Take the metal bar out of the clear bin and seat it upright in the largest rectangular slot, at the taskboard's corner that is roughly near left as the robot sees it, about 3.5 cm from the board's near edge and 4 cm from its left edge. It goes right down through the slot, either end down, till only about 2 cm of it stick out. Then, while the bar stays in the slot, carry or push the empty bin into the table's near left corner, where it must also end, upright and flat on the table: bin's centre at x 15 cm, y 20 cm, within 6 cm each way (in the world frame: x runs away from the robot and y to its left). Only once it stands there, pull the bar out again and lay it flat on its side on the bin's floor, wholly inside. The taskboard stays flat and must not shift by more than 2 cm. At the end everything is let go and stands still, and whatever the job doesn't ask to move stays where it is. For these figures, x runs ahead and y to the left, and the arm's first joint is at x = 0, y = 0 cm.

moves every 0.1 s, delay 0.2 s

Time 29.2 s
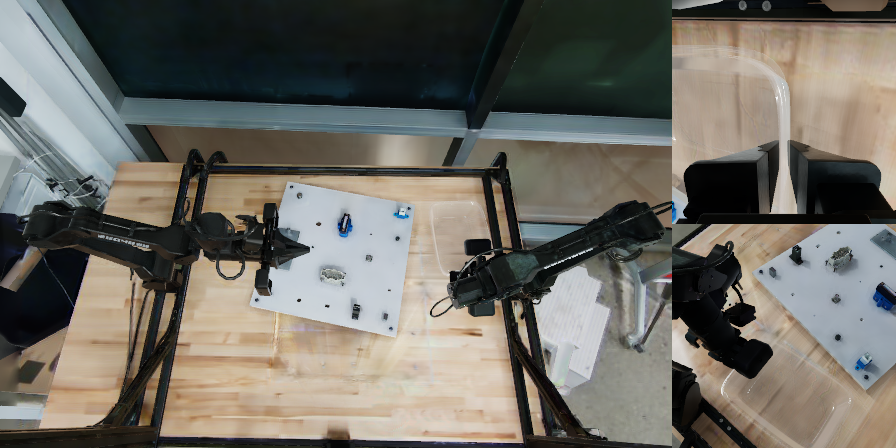C565 R587753333498592540505540408005

hold
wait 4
R498491497
R496482494500501499496
R488480486500502499496
R481483479500503500496
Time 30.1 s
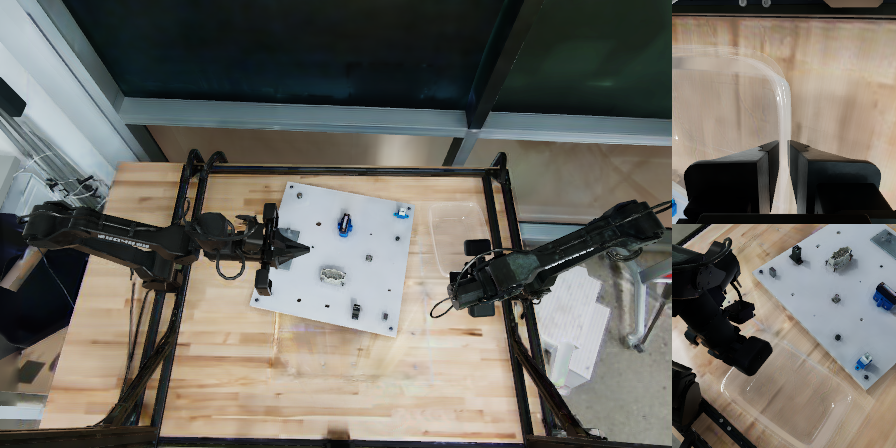C565 R586752332497592540506540408005

R483489482500503501496
R489494478
R491498470500502499496
R490499464
R494499465499502500496
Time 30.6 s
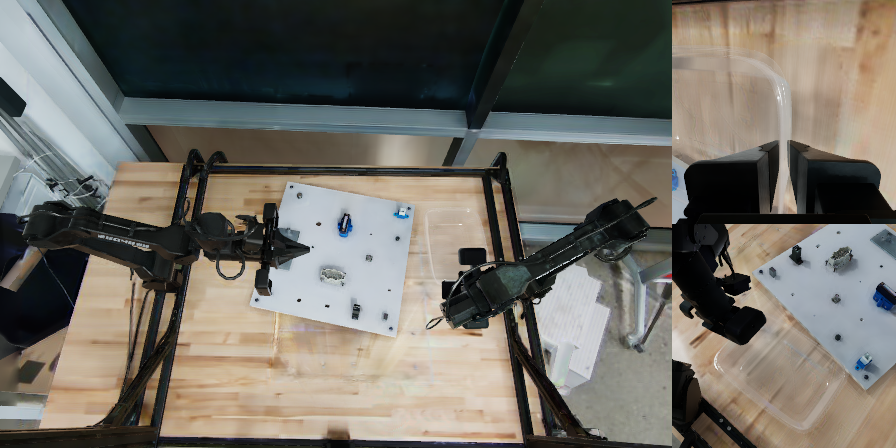C565 R579745322500592540502540408005

R498500464
R499500464500501500496
R500500463
R501500463
R501500463500501500496
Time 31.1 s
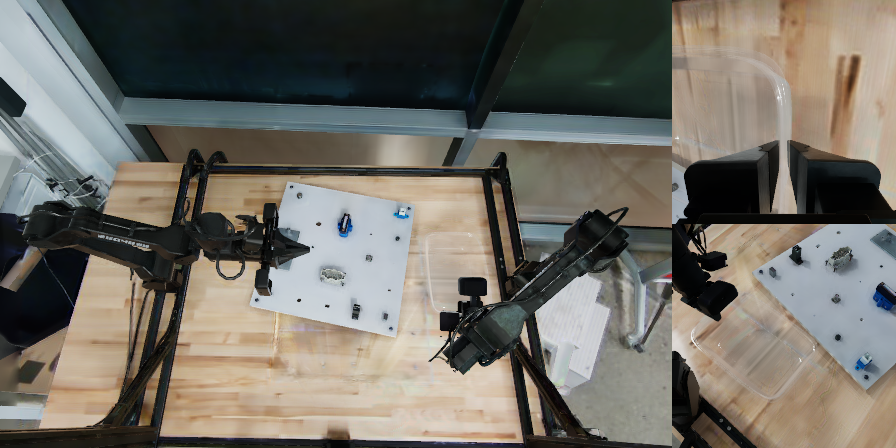C565 R577745304501592540500540408005

R502500464
R503500463
R503501463
R503501464499500500496
R503500464
